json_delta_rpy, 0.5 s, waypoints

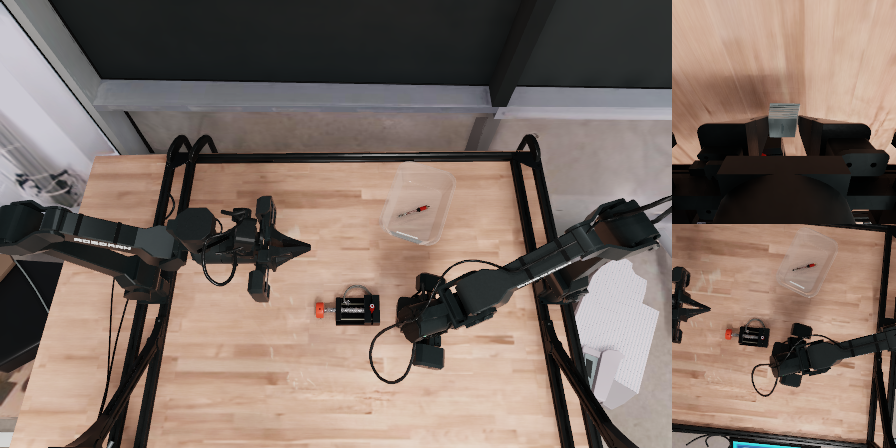R 323 93 55, 34 -4 -94, 12 99 0, 29. Camera 465 327 1033, 3 -44 -90, -100 -1 -2

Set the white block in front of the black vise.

{"arm": {"position": {"x": -2.0, "y": -34.9, "z": -18.2}, "rotation": {"roll": 0.1, "pitch": 0.4, "yaw": 6.5}, "grip": 0.00}}
